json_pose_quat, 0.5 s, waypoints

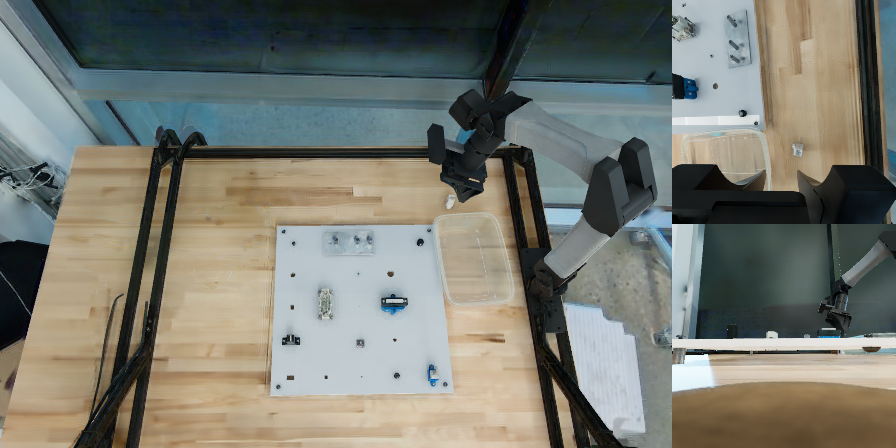R 183 -209 103, 32 17 -93, -7 -98 -21, 46. Camera 485 283 1040, -1 -40 -92, -100 0 1
{"arm": {"position": [0.183, -0.209, 0.103], "rotation": [0.098, -0.981, 0.053, -0.156], "gripper": 0.046}}

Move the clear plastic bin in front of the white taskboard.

{"arm": {"position": [0.175, -0.191, 0.106], "rotation": [0.247, -0.962, -0.009, -0.119]}}
